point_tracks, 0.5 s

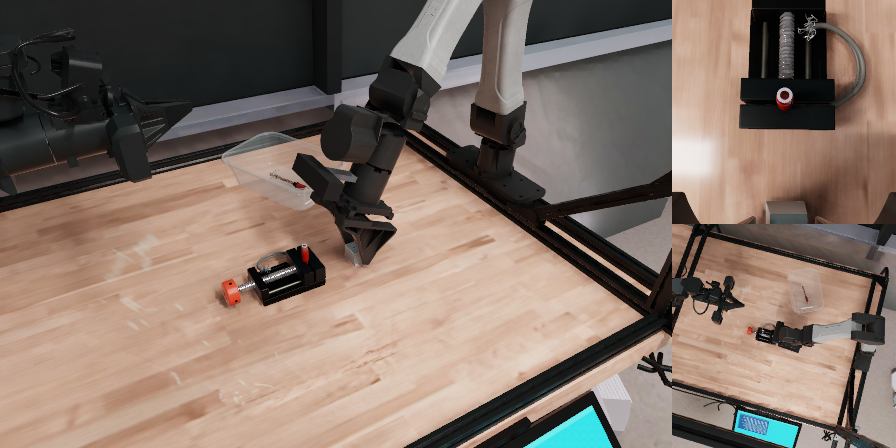R 37 39 847, -36 86 36, -49 -51 71, 46. Camera 545, 0 -81 -59
0: (390.6, 181.0, 0.804)
1: (371.3, 261.0, 0.824)
2: (349.0, 238.1, 0.871)

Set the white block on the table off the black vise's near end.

0: (395.3, 161.3, 0.787)
1: (375.6, 243.4, 0.808)
2: (352.8, 221.1, 0.854)
